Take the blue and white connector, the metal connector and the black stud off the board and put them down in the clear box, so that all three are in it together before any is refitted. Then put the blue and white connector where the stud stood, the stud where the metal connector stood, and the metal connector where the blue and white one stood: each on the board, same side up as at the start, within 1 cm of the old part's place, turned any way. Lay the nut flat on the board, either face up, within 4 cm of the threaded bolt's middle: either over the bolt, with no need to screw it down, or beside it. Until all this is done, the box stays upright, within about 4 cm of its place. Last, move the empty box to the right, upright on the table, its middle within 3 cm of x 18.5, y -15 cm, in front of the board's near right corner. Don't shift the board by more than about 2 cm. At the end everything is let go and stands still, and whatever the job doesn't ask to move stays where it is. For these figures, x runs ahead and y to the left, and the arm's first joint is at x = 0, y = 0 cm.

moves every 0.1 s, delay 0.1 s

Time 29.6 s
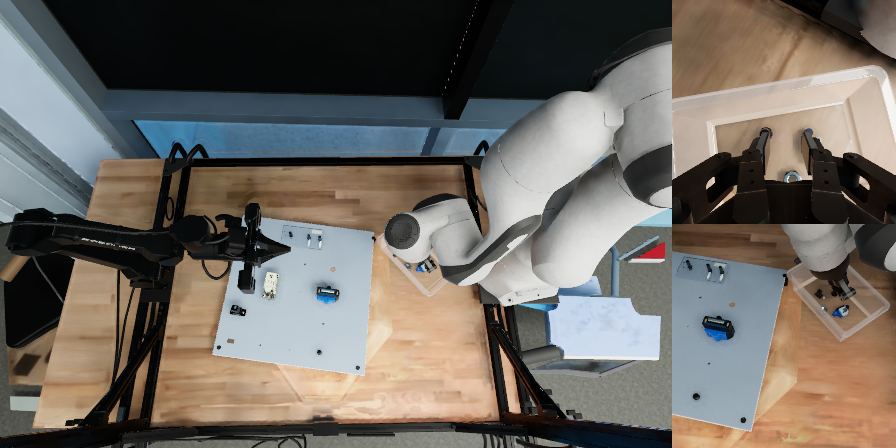C566 R556753341533593518547501412032e594594328

R504498487
R502498490
R502498492
R502498492
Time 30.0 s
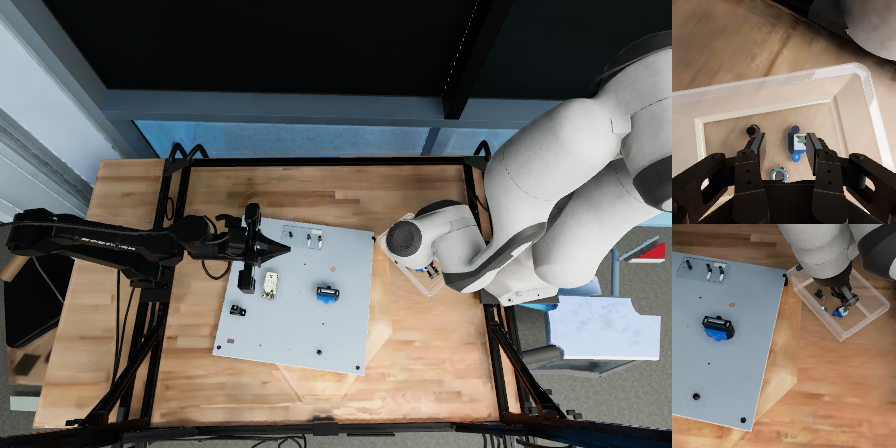C566 R557753337533593518547500412037e595593326

R503498492
R503498492
R502498495
R501498497
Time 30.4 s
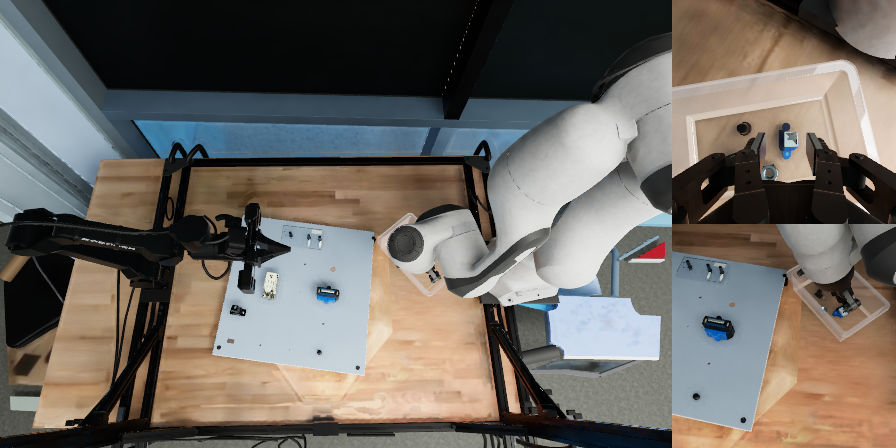C566 R558752334533593518547500412037e596593325

R500499500
hold
hold
R500508500
R500515500
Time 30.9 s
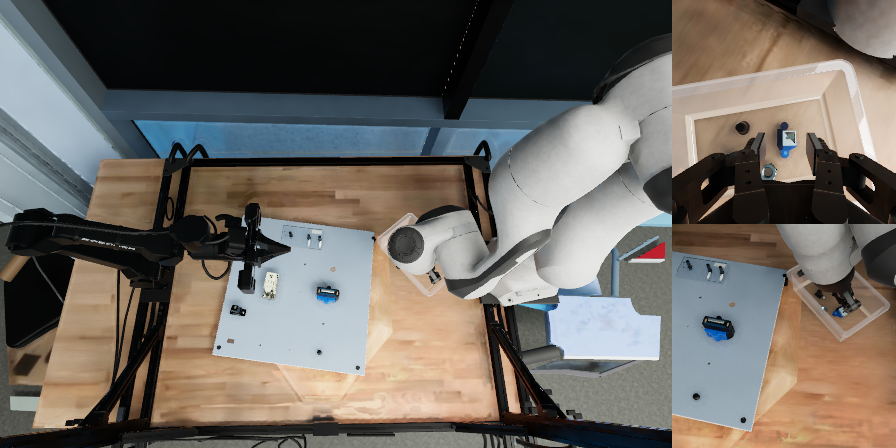C566 R558752334533593518547500412037e595593326

R500518499
R499514500
R498507501
R499506501
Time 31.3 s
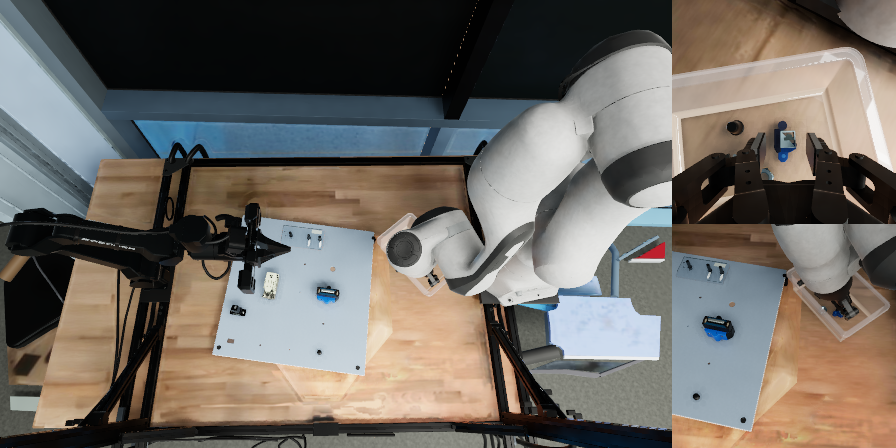C566 R558758334533592518547500412037e586595329

R499507500
R499508500
R499509500
R499507501
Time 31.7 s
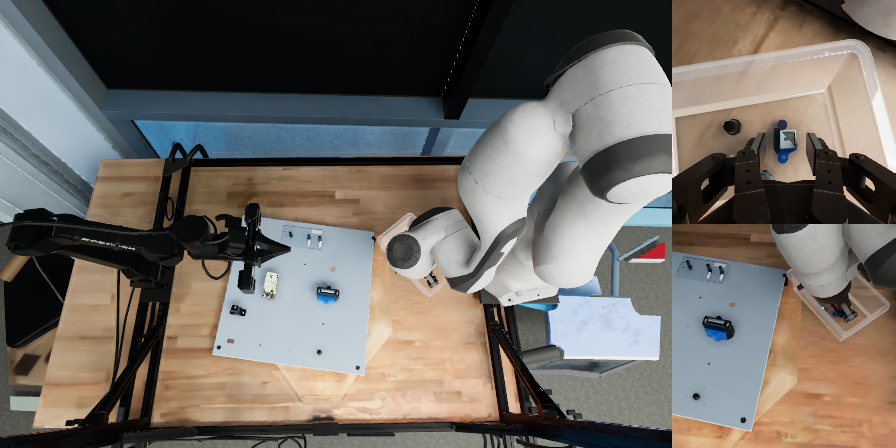C566 R558761334533592518547500412037e582597331

R499504501
hold
R499500500499501500463
R499501500499501500463
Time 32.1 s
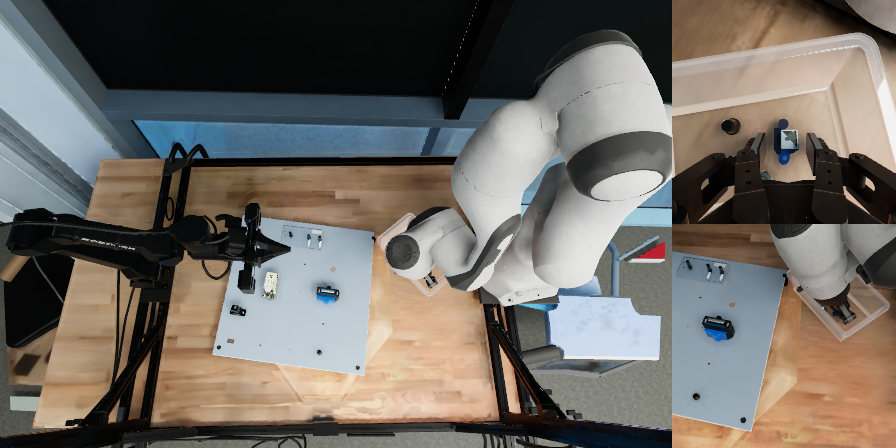C566 R558762334533593518547500412037e579598332

R500501500500500500466
R500500500500500500476
R500500500500500500478
R500500500500500500478
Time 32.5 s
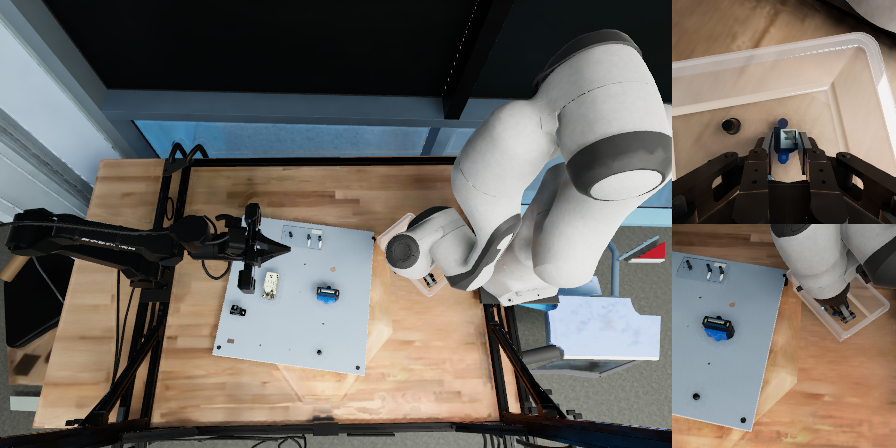C566 R558762334533593518547500412022e579598333

R500500500500500500478
hold
R500492500
R500483500
R494468502
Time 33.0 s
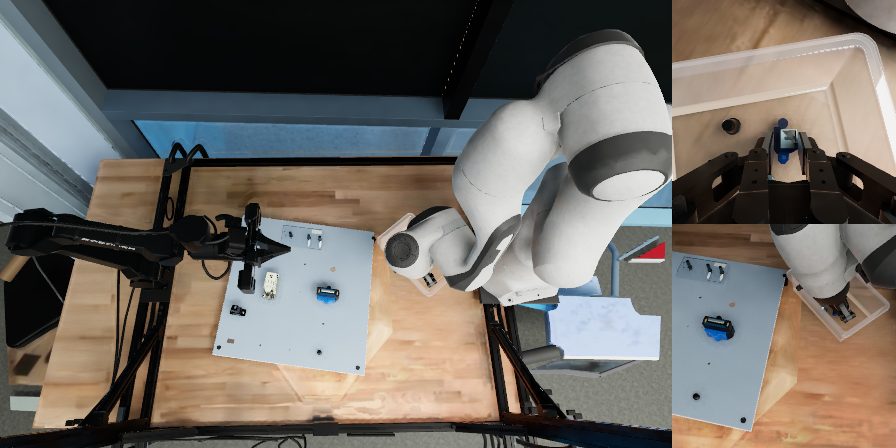C566 R558761334534593517547499412022e582597331

R489459503
R479461505
R473467507
R470478509
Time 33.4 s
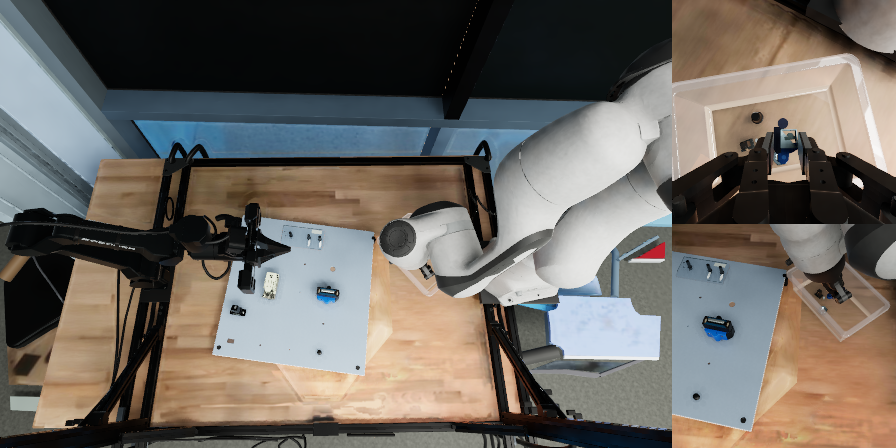C566 R551746336533593518547500412022e600593324

R472482509
R473486507
R472486508
R471488509
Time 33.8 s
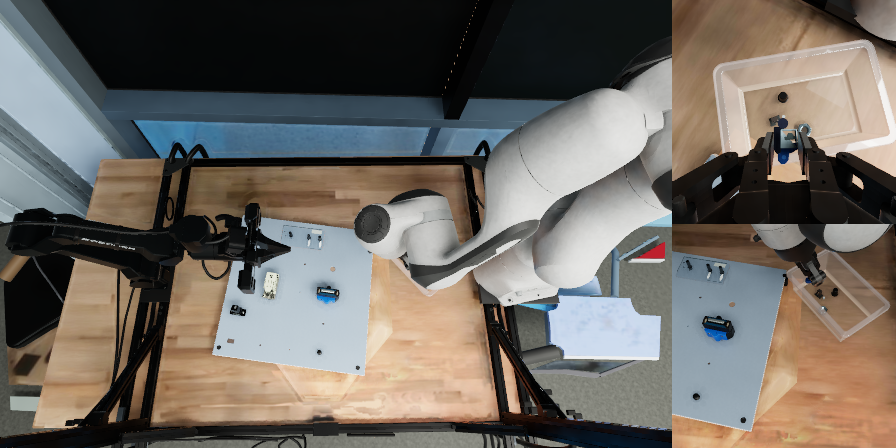C566 R539739340533593517547500412022e599593325

R471490509
R470494509
R469497509
R471507509
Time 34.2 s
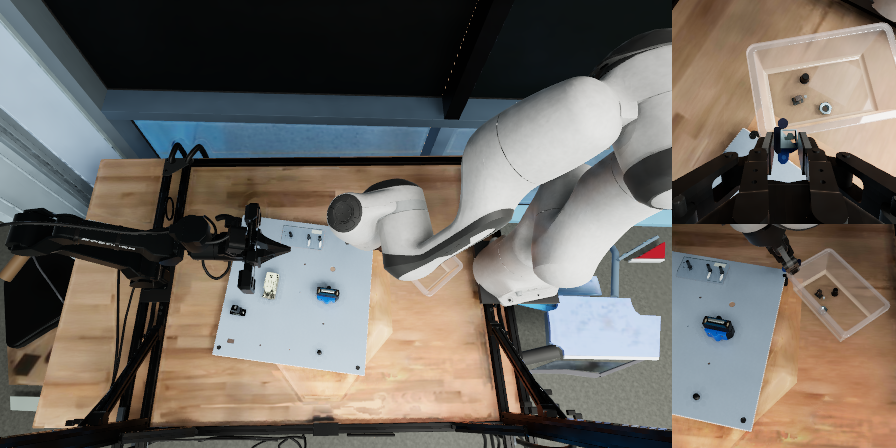C566 R527736344533593517547500412022e591594328

R472514508
R480523506
R486524505
R493517502
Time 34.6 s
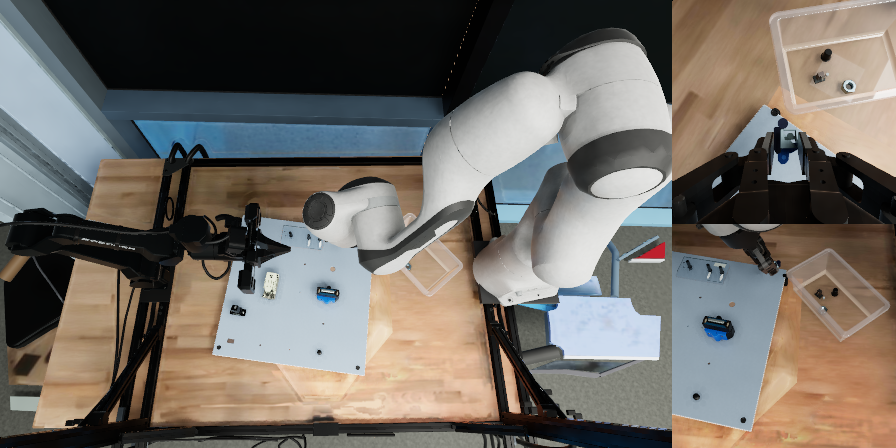C566 R518743347534593517547499412022e579598333

R495513501
R497511501
R499514501
R498512501
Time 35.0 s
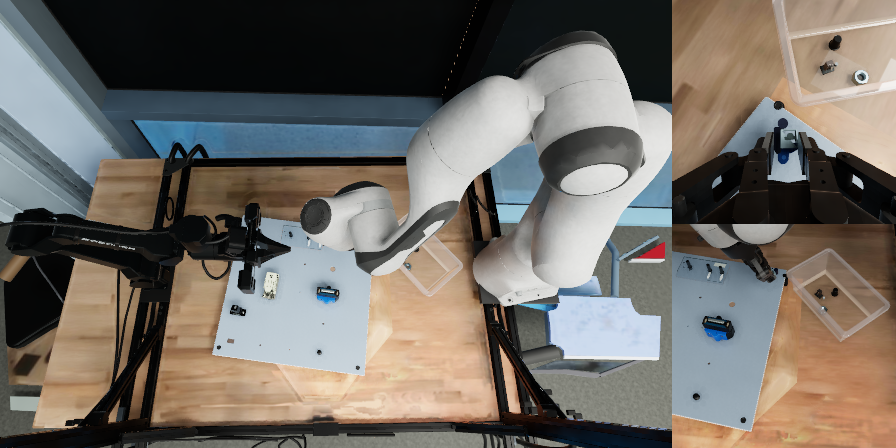C566 R516749347534593517547499412022e573601336

R497507500
R498503500
R499504500
R499506500
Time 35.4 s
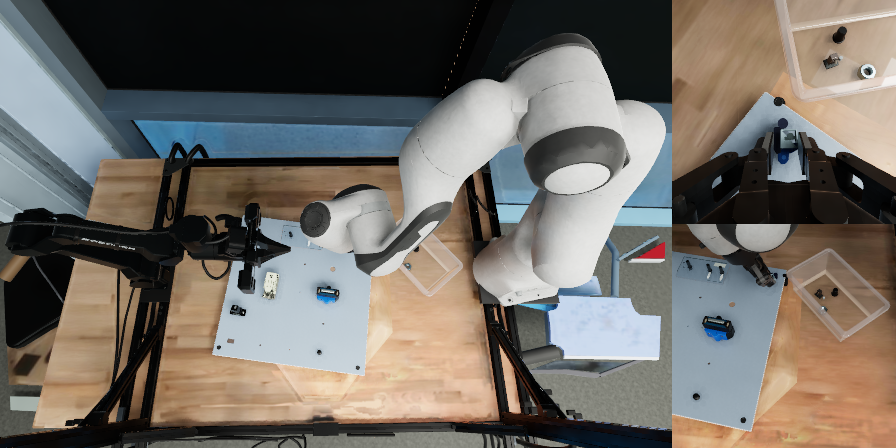C566 R516752347534593517547499412022e570602337

R499507500
R499506500
R499502501
hold
